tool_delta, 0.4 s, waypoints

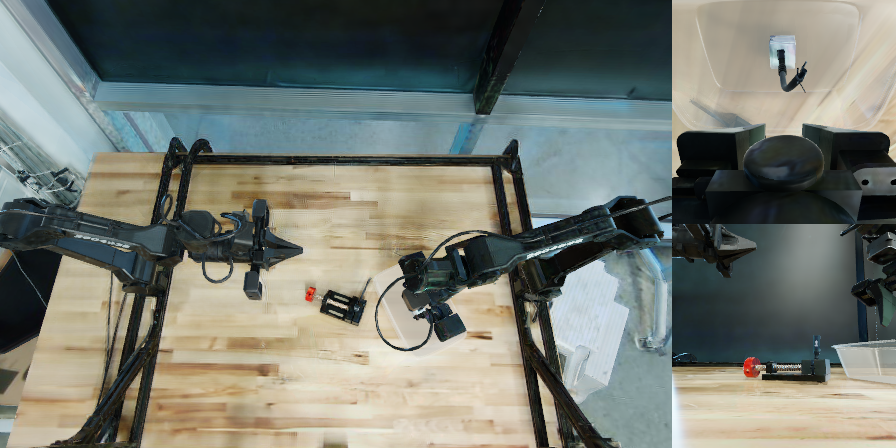R 169 925 231, -36 92 -16, 41 0 -91, 33. Camera 1026, 0 91 42, 100 0 0

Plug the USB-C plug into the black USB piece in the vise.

R520497526500500500499
